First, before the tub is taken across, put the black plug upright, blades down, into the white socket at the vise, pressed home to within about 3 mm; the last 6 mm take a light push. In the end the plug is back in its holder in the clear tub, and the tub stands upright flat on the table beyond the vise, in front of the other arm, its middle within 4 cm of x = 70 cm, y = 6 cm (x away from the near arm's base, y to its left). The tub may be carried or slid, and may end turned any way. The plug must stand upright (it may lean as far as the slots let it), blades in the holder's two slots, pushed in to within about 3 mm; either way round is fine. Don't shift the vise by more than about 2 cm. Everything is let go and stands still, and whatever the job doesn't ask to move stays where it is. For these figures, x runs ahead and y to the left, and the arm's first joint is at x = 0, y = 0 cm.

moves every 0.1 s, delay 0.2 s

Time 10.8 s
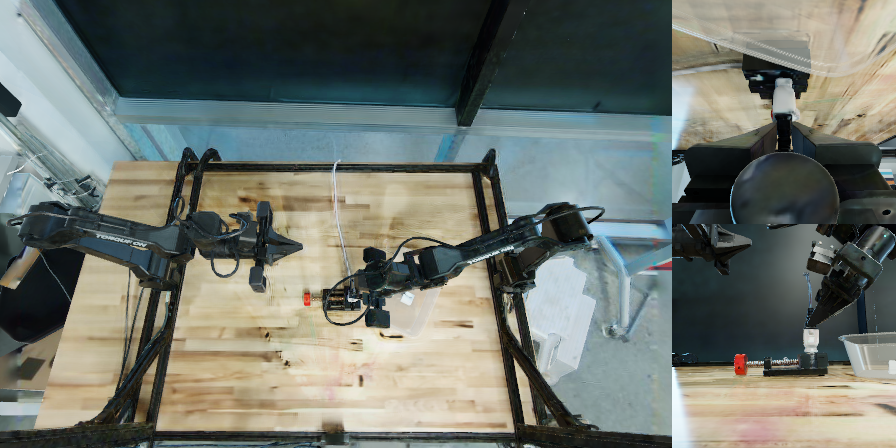C565 R508736310433575500503503400013

R500500500500500500489
R500493500
R500488500
R504482501500503500490
R507478501500506501490
R521485502500512500490
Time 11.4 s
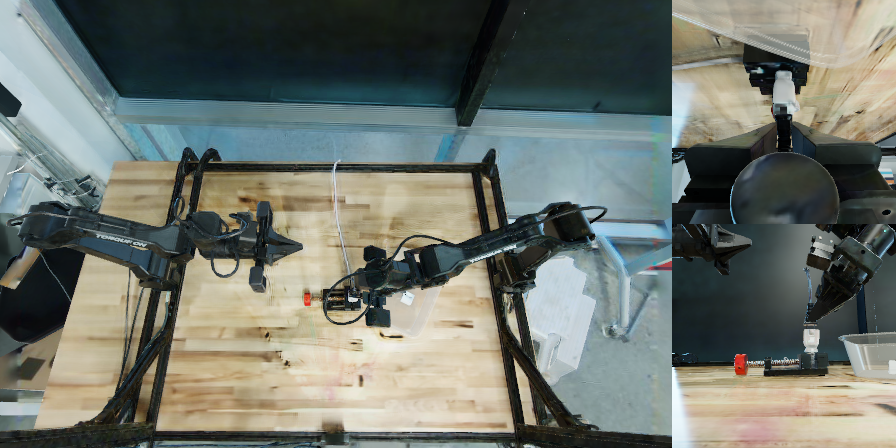C565 R508733310434575501503503400013

R532493504500517500490
R524499503500512500490
R523500503500512500490
R530500504499515500490
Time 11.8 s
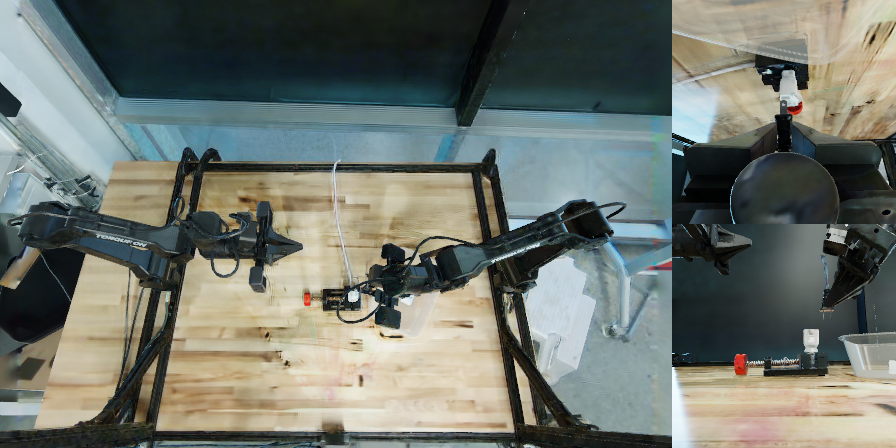C565 R516728312434574512486503401013

R525501503500512500490
R525502503500512500490
R531503503500515500490
R525504503500512500490
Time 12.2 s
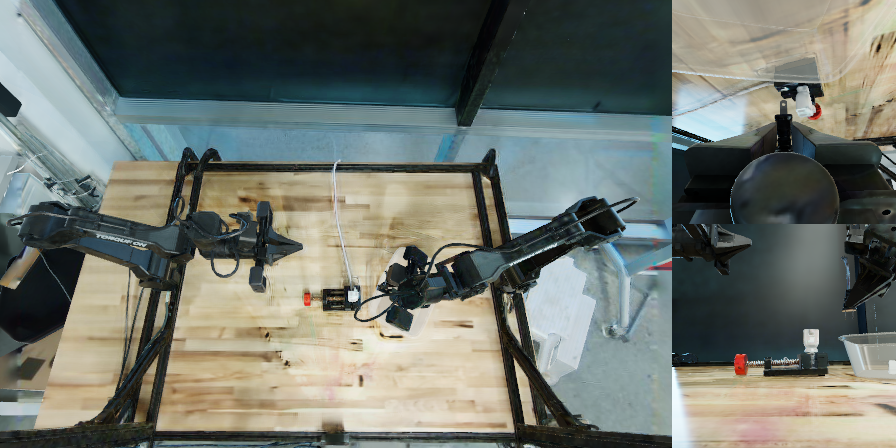C565 R526728313437574522470503405013

R522510503500512501490
R524516503500514501490
R521514503500512500490
R514514503500510500490
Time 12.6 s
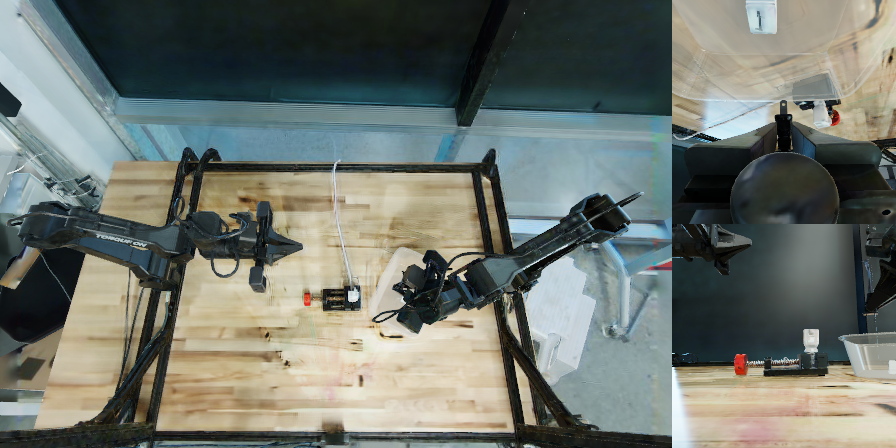C565 R536730314441574533454503411013

R510517502500509500490
R509517502500510500490
R508513501500508500490
R505509500500505500490
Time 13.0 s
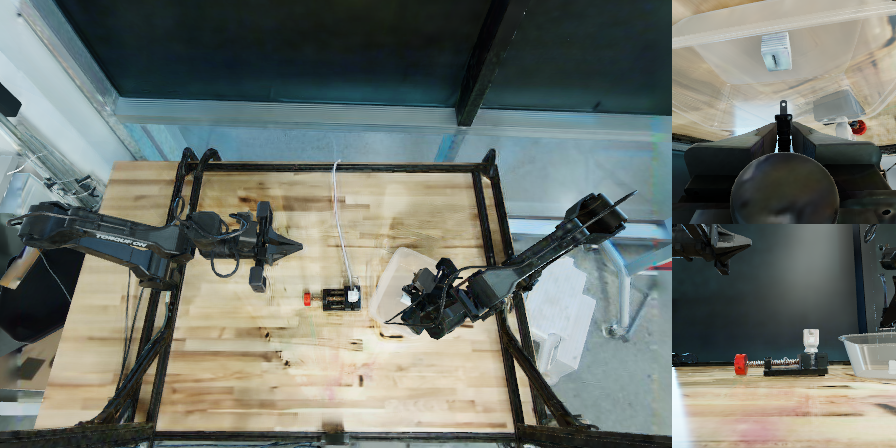C565 R543736316446574541441502420013

R503508501
R502508501
R502507501
R501506500
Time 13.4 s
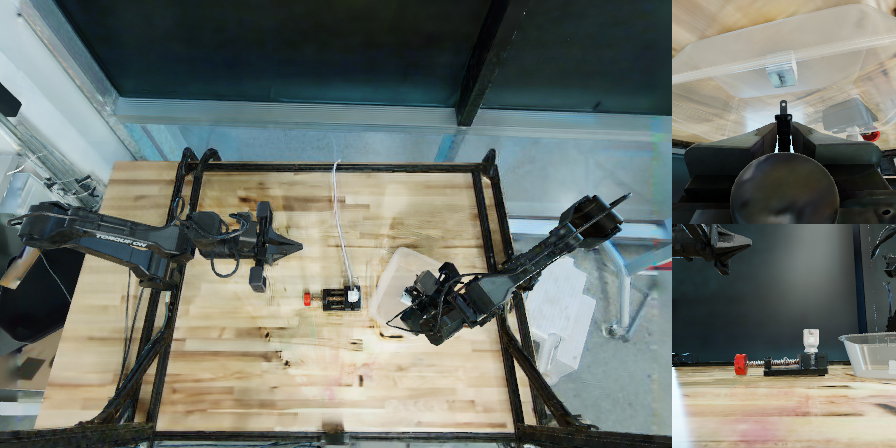C565 R544740316449574544436502423013

R501506501
R502507501501501500490
R502507501
R501504500
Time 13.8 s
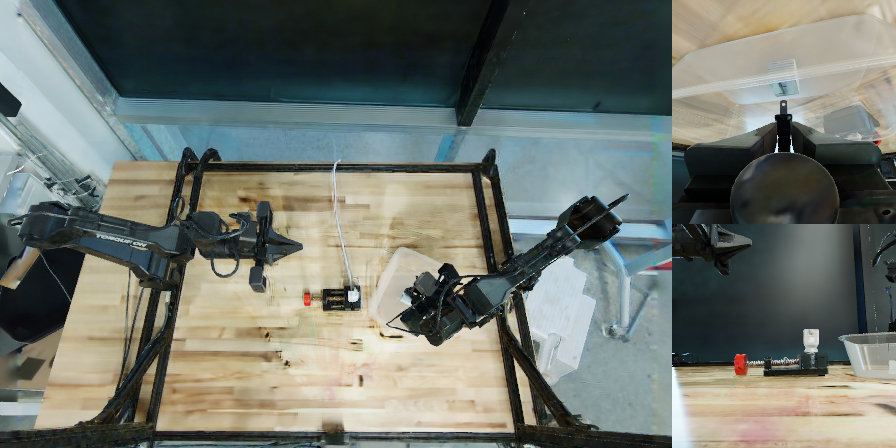C565 R545743316449574545436502423013

hold
hold
hold
R501502500499500499490
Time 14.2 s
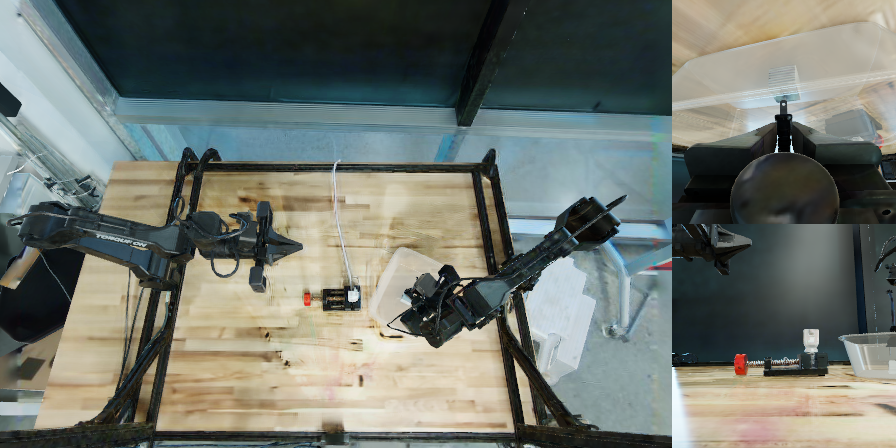C565 R545744316449573545435502424013

R502505500
R501506500
R500506500
R500505500
R500506500
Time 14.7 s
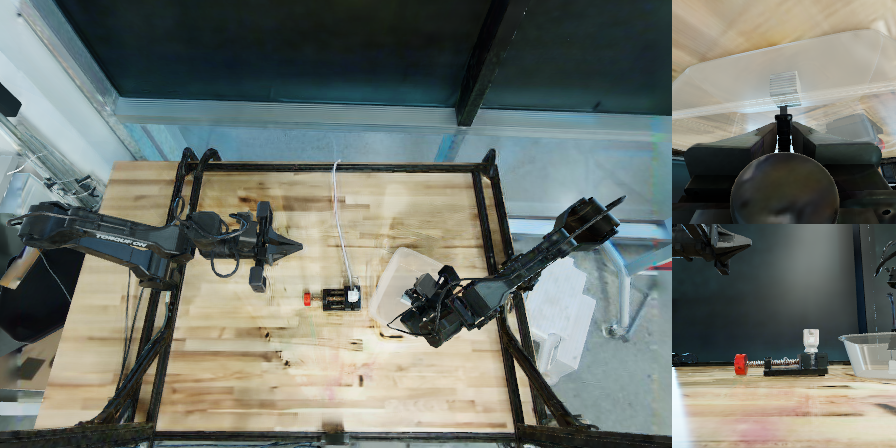C565 R545745316450574545435502424013

R501506501
R500505500
R500503500
hold
